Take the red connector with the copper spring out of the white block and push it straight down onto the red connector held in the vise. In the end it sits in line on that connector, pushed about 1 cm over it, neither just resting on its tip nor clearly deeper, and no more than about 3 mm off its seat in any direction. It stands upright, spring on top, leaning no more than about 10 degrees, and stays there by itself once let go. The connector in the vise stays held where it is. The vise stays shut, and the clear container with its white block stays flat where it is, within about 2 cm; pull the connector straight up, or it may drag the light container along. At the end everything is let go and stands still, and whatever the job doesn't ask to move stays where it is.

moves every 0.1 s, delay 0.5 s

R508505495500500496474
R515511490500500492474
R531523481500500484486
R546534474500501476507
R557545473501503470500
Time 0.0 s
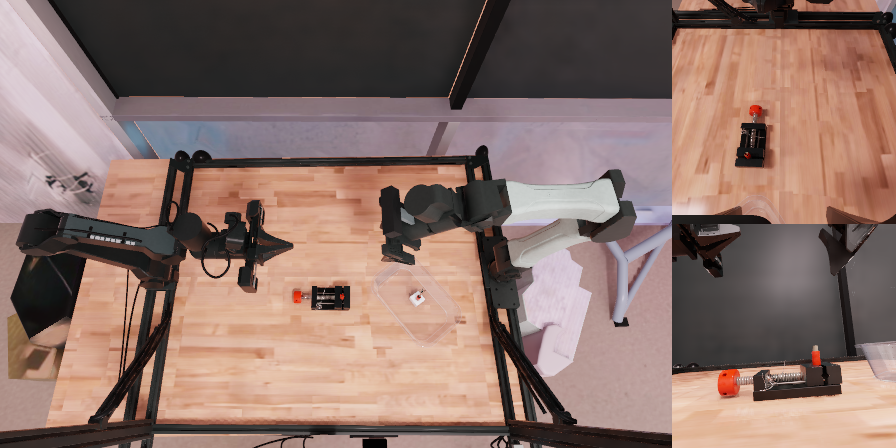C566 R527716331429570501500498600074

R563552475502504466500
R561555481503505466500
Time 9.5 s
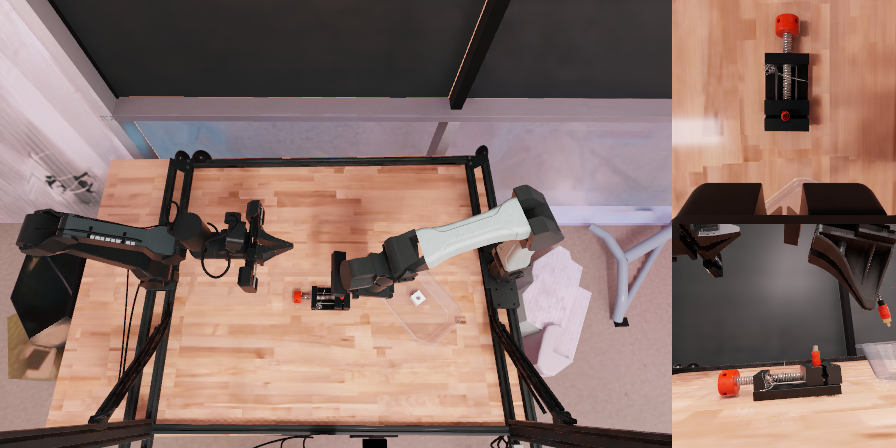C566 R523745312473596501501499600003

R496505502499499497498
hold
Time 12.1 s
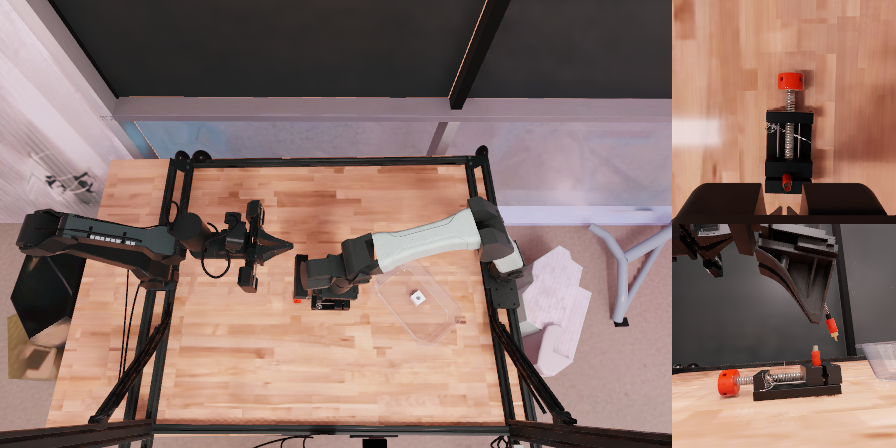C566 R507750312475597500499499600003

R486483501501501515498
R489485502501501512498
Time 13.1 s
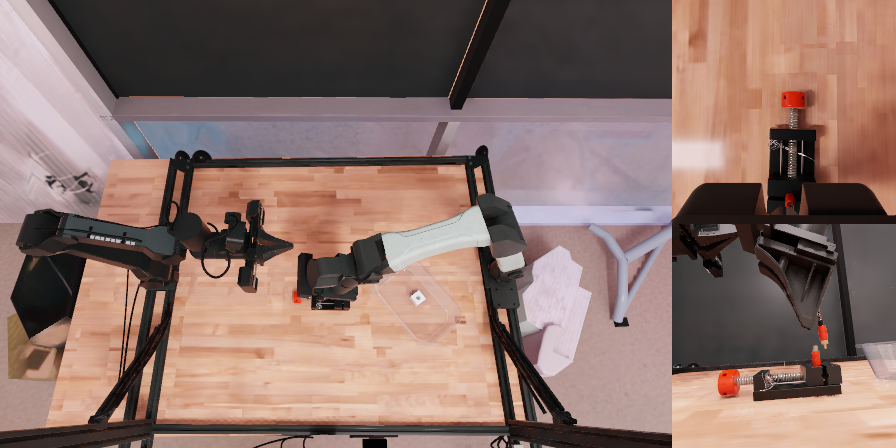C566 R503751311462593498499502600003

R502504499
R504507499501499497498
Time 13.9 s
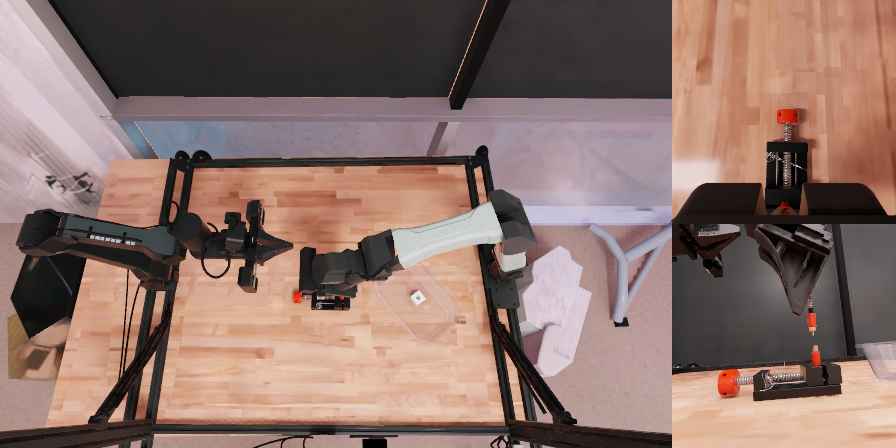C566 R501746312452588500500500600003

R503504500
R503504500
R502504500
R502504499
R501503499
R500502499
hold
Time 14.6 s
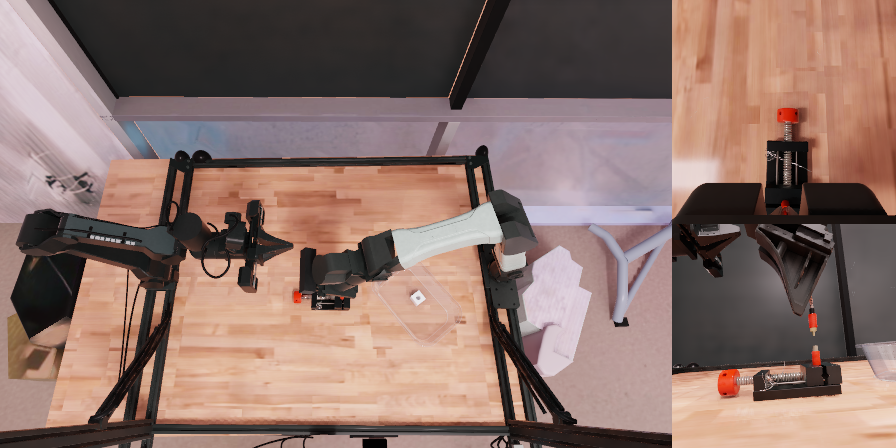C566 R501746312453588500500499600003

R498499499
R498499499
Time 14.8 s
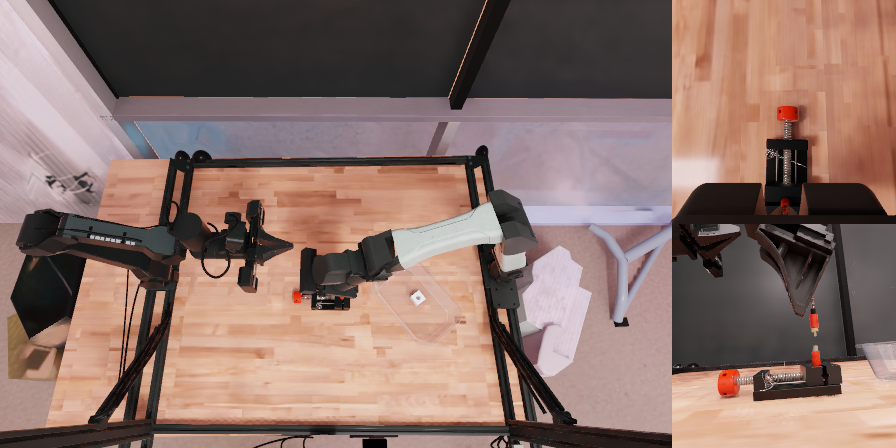C566 R502746312453589501500499600003

R498498499
R498498499
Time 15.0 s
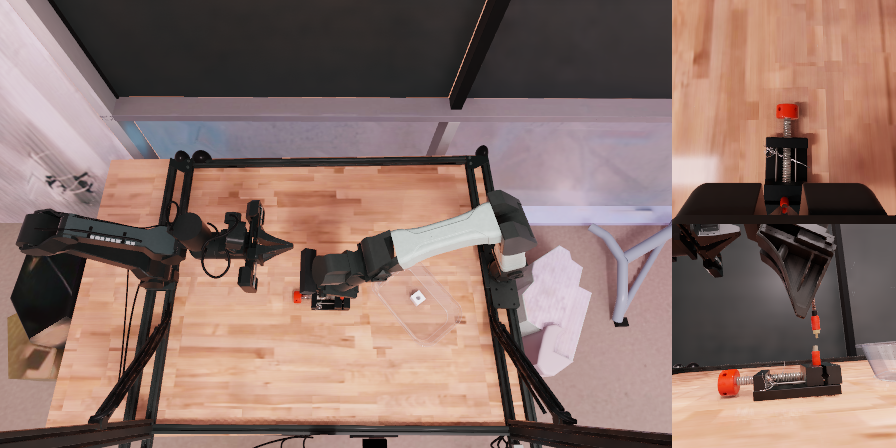C566 R502747312454589501500499600003

R498498500
R497499500
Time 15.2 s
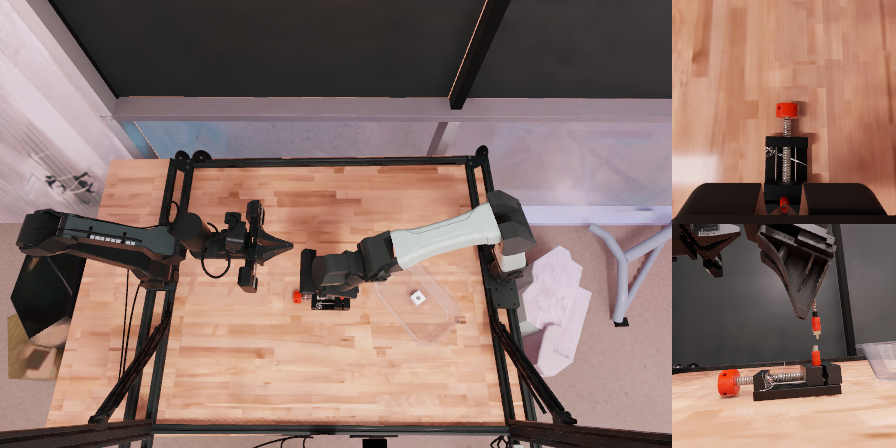C566 R502747312455589501500499600003

R496500500
R495501500
R493501499
R493500500
R494499500
R495497500
R495497500
R495497500
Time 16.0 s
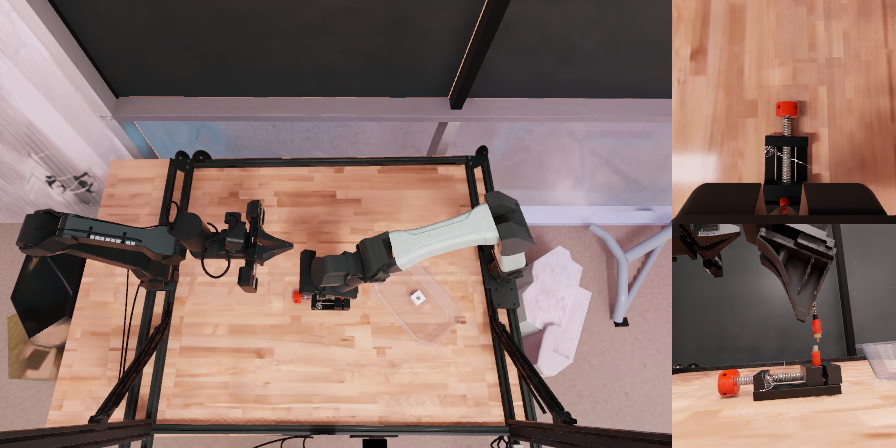C566 R502748312456590501500499600003

R495497500
R495497500
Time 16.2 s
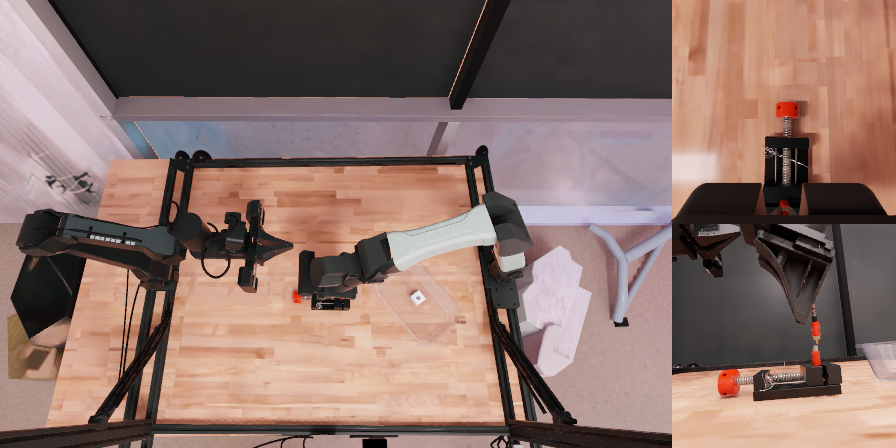C566 R502749312456590501500499600003

R495497500
R495497500
R496498499
R497498499
R497499499
R498499500
hold
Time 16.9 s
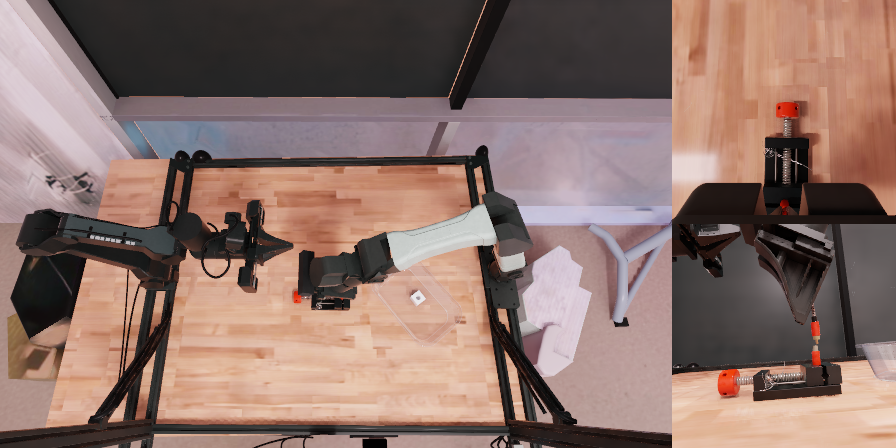C566 R502749312456590501500499600003

hold
hold
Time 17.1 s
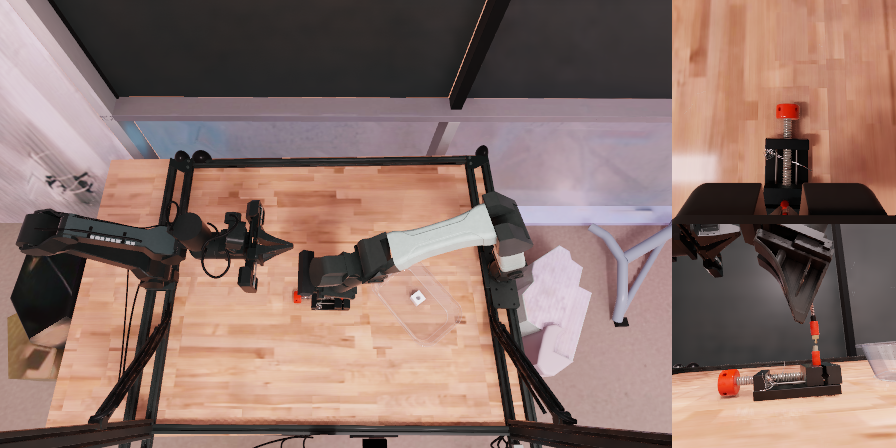C566 R501748312455590501500499600003

hold
hold
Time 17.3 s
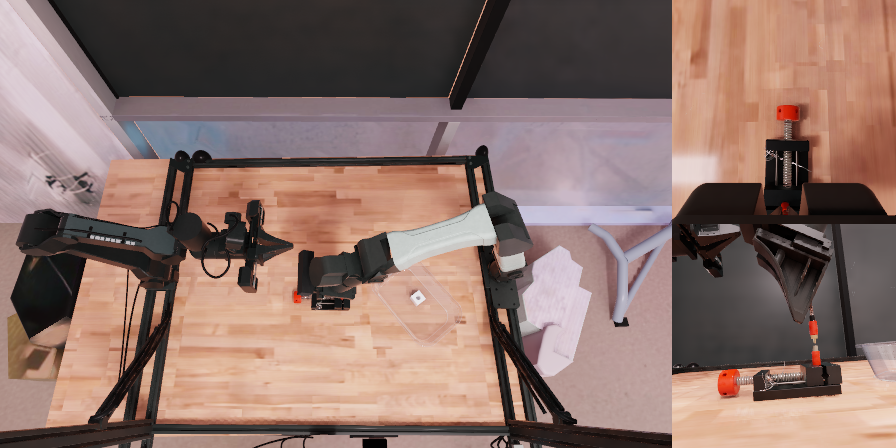C566 R501748312455589501500499600003

hold
R501501500
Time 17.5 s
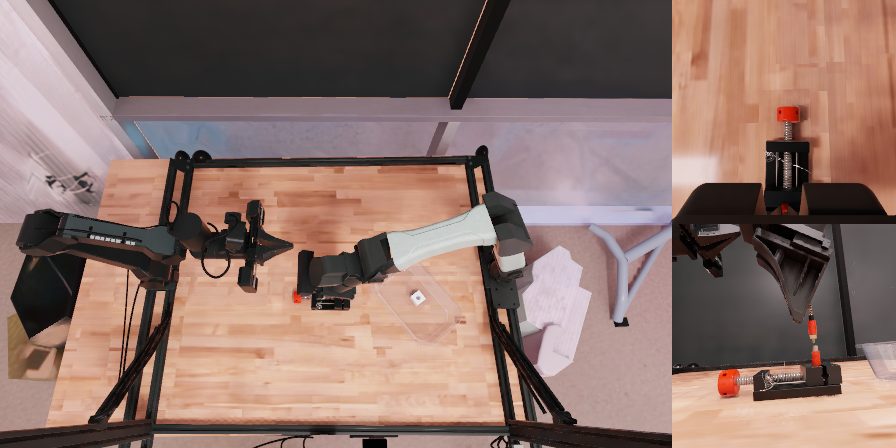C566 R501748312454589501500499600003

R502501501
R502502501
R502502501
R503502500
R503502500
R503502501
R503502501
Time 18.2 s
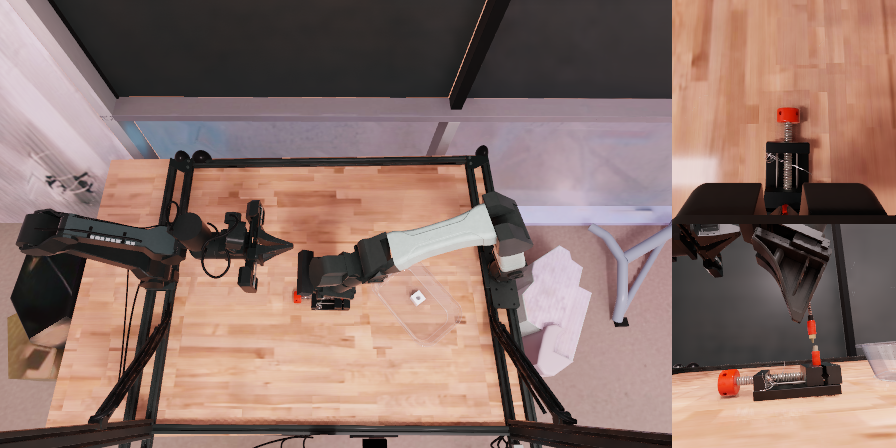C566 R500748312454589501500499600003

R503502501
R503502500
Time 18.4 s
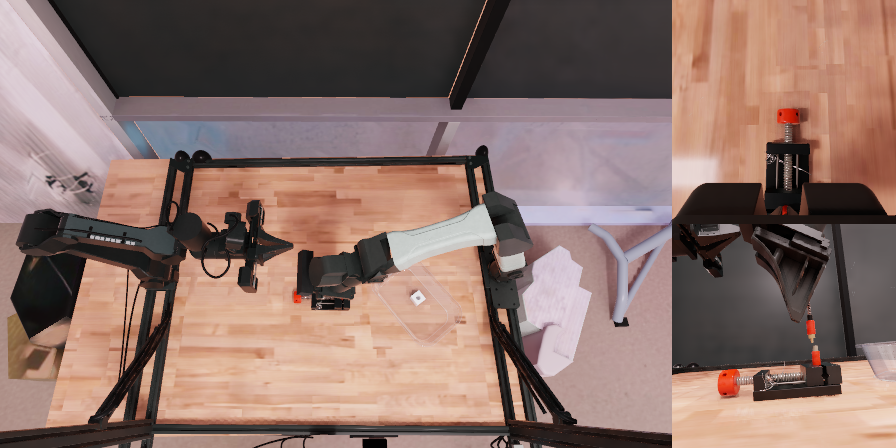C566 R500748312454589501500499600003

R503502501
R503502501
R503502500
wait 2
R500498500
R500498500
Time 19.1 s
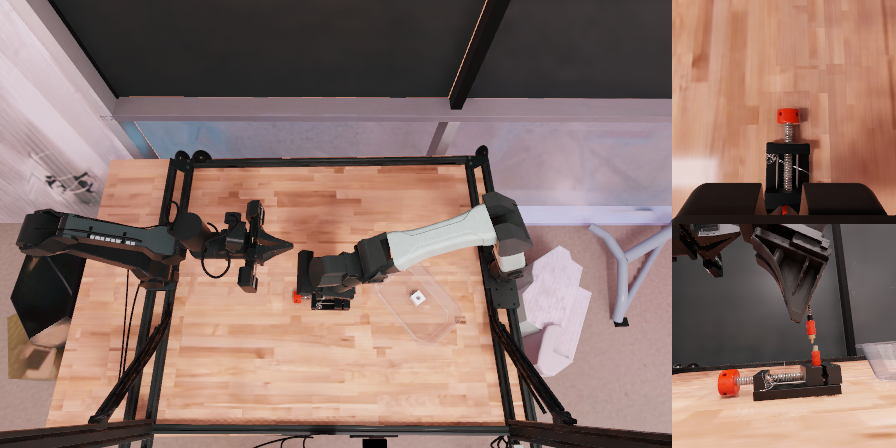C566 R500748312454589501500499600003

R500498500
R500498500
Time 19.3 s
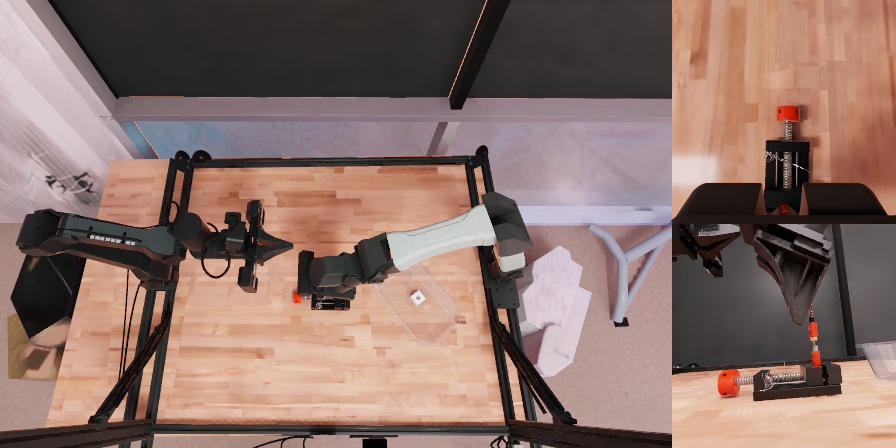C566 R501749312455589501500499600003

R500498500
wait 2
R500498500
R500498500
R500498500
R500498500
R500498500
R500498500
R500500500
R500502500500500499498
R500504500
R500506500
R500506500
R501506500
R501505500
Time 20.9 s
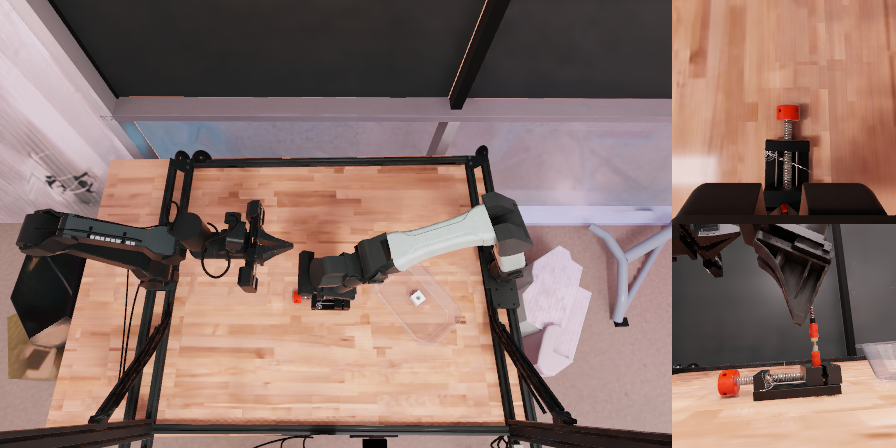C566 R501749312455589501500499600003

R501505500
R501505500
R501505500
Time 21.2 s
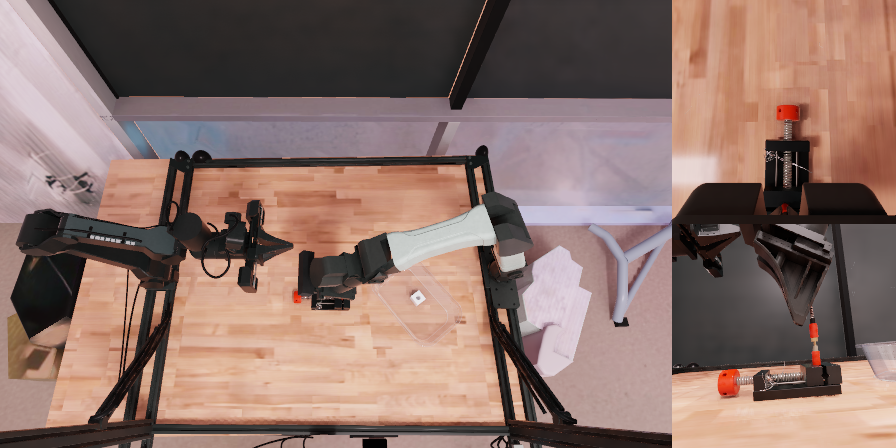C566 R501749312455589501500499600003

R501505500
R501505500
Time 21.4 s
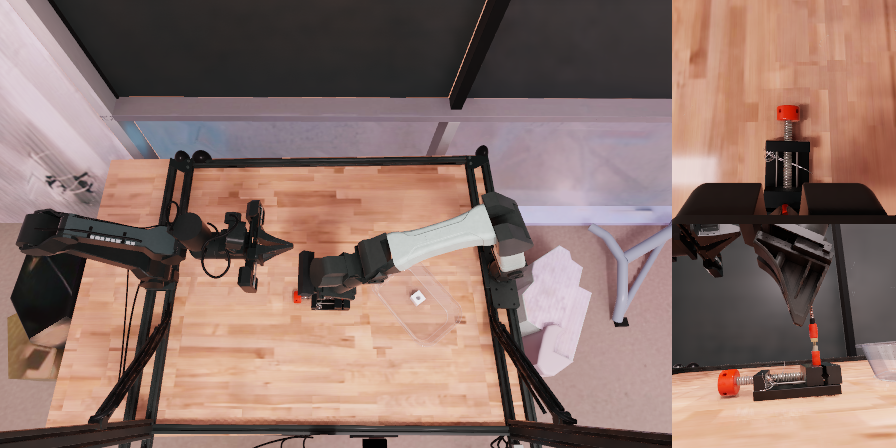C566 R501749312454589501500499600003

R501505500
R501504500
R501504501
R501504501
R501504501
R501504500
R501504500
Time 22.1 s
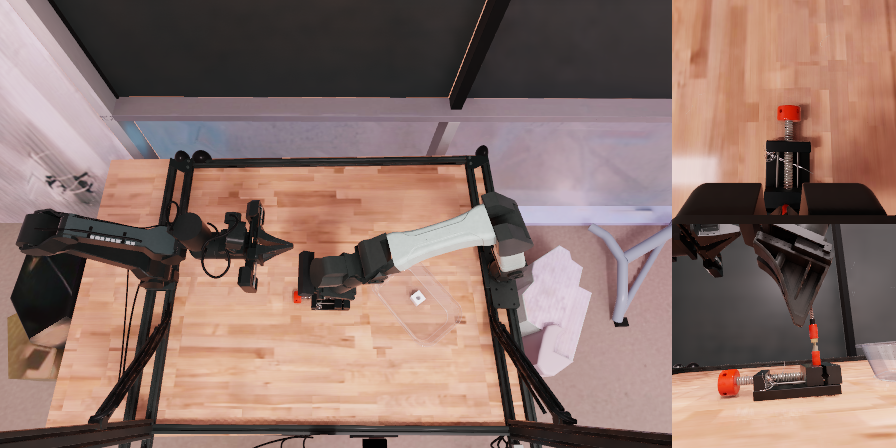C566 R501750312455589500500499600003

R501503500
R501503500
R501503500
R501503500
R501503500
R501502501
R501502500
R501502500
R501502500
R501502501
R501504500
R501506500
R501508500
R501510500
R501512500500500501498
R501513500
R501512500
R500508500
R500505500
R500505500
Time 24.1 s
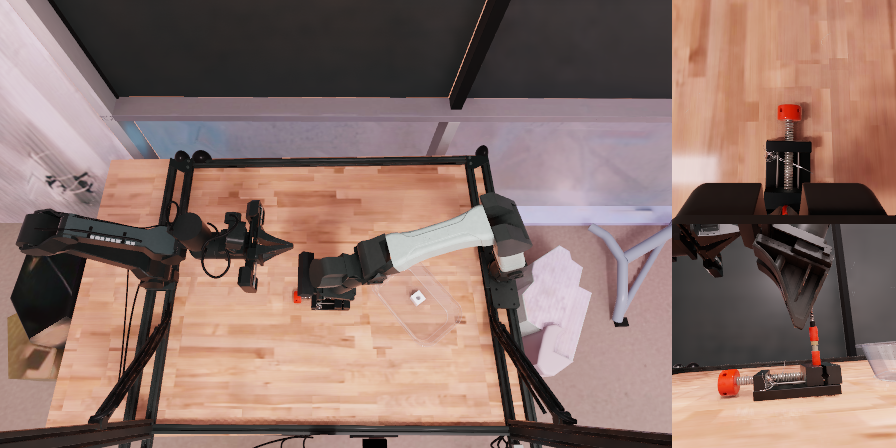C566 R501751312455589500500499600003

R500505500
R500505500
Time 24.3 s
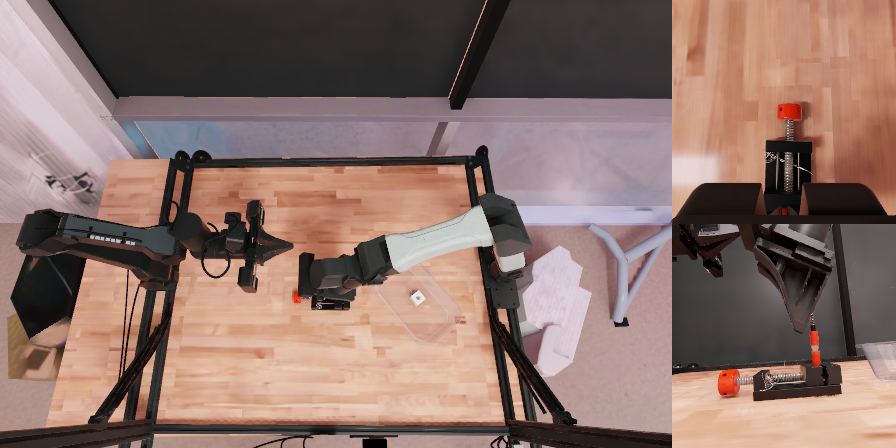C566 R501752312455589500500500600003

R500505500
R500505500
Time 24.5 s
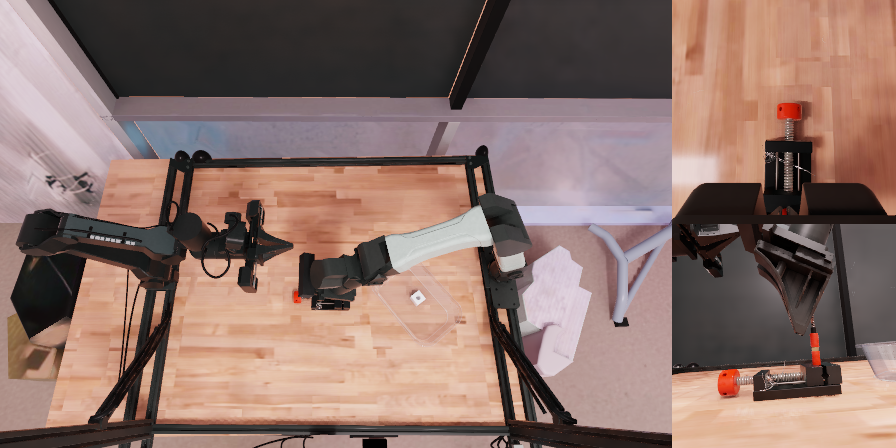C566 R501753312455589500500500600003

R500503500
R500502501
R500502501500500500520
R500502500500500500520
R500502500500500500518
hold
R499495500
R499494499
R498494499
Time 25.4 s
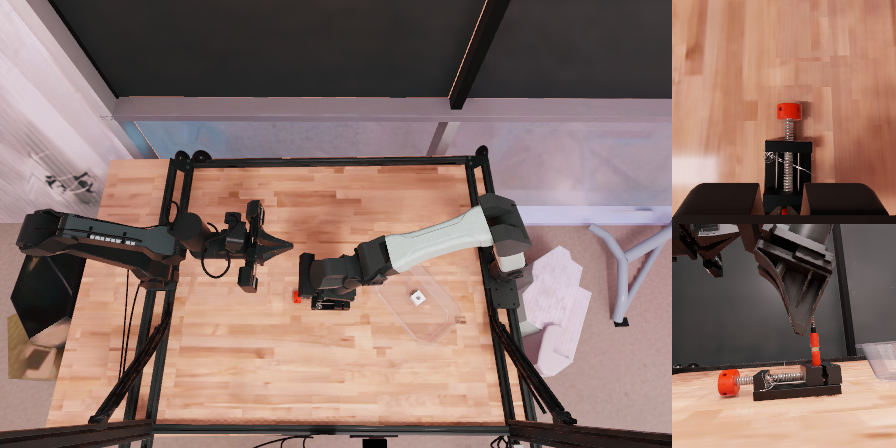C566 R501753312455589500500499600014

R501484500500500503519
R504474500500500503519
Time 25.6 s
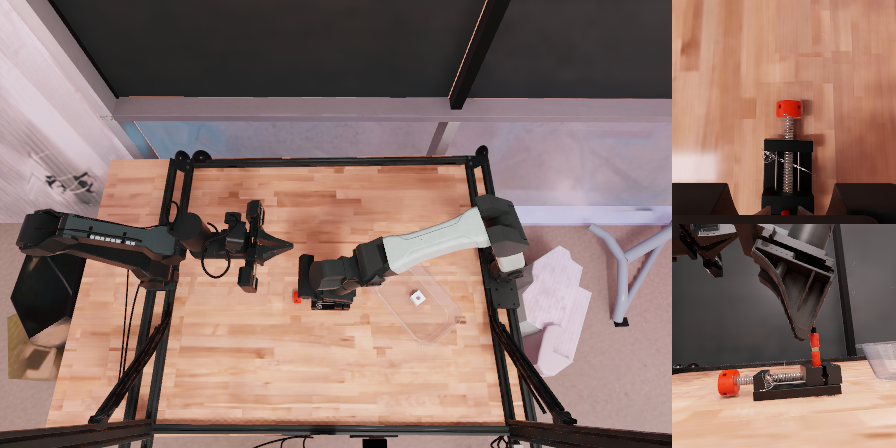C566 R501755312456590501500499600023

R516459501500500503510
R528445501
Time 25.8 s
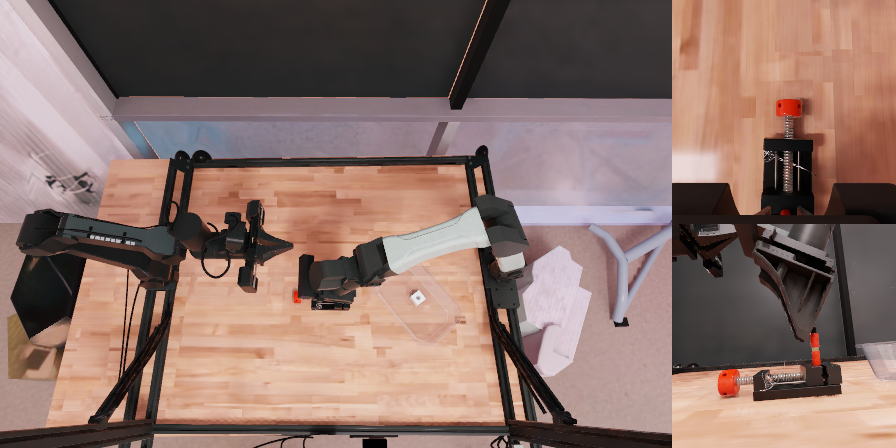C566 R501755312456590501500499600023

R535442501
R538450500
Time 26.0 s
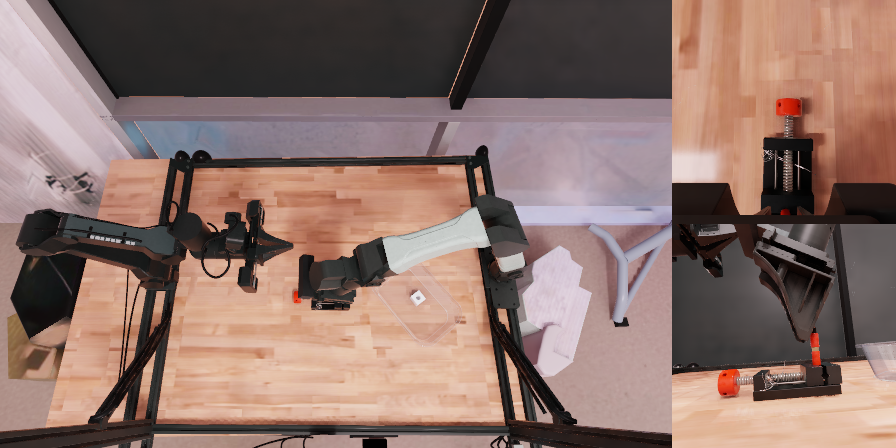C566 R502755312457590501500499600027

R535468501
R531483503501501496500
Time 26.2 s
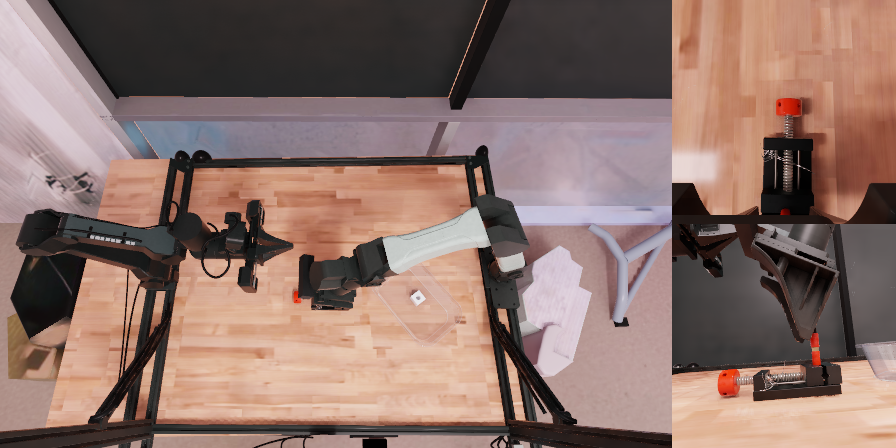C566 R502754312457590501500499600043

R523492503501502496500
R516494503501502497500
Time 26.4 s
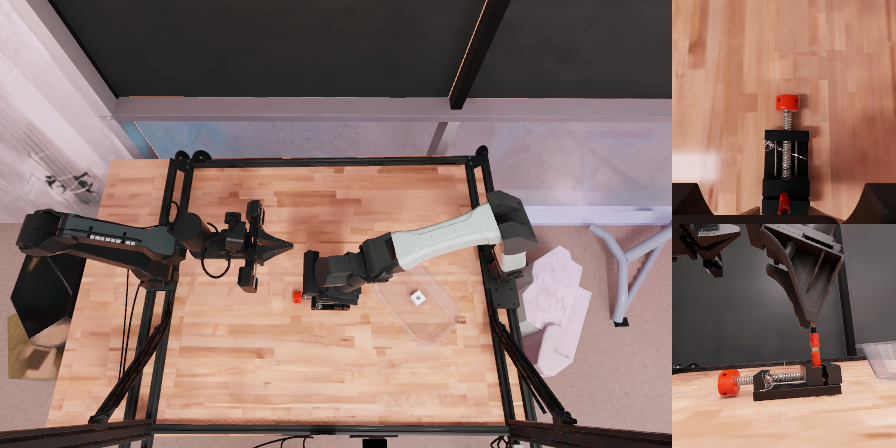C566 R505747312455589500499499600042

R511492502
R508490501
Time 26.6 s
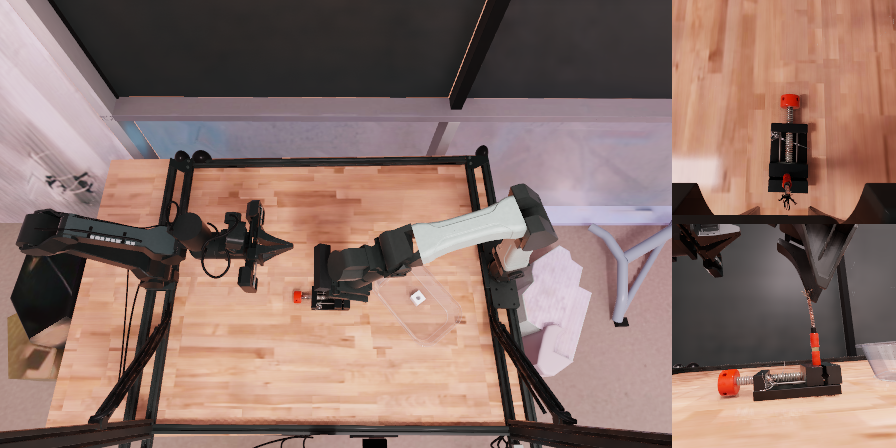C566 R509738312451587499498500600042

R507490501
R507490501
